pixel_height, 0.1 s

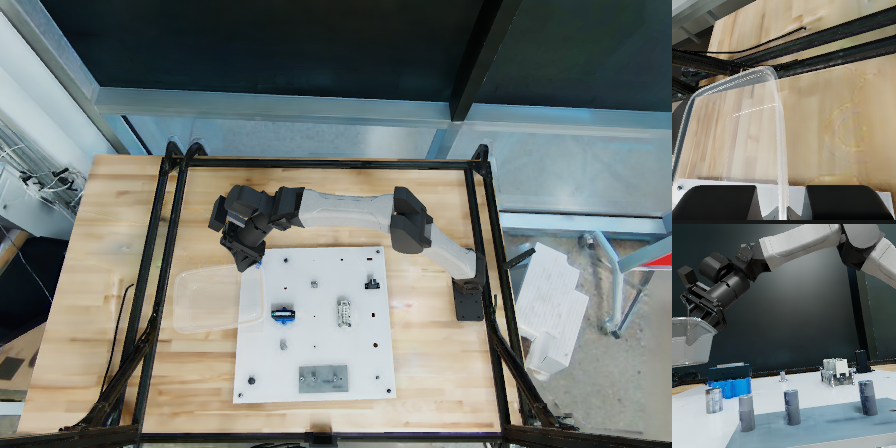R -199 941 296, -64 66 -39, -6 46 88, 5. Camera 1063, 3 91 40, 100 -3 0

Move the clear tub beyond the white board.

R231263112502517502495
